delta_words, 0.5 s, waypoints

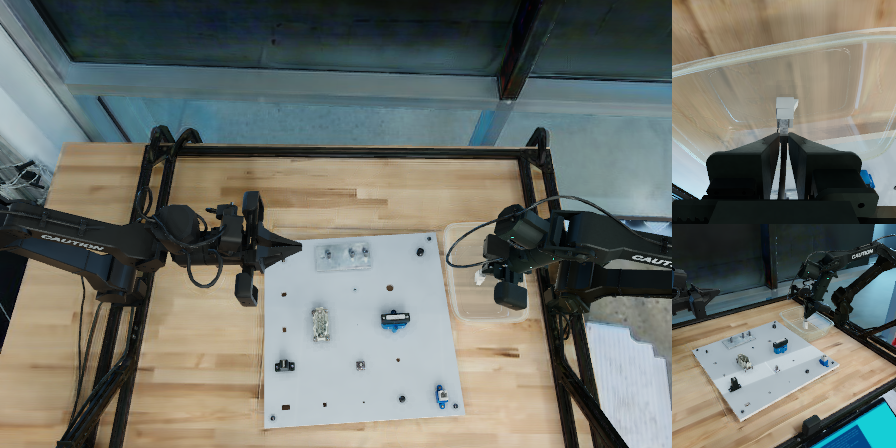R 313 954 348, -41 91 8, -19 0 -98, 8. Camera 1028, 0 90 43, 100 0 0

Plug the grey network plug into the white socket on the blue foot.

R down 15 tipleft 1 close 8
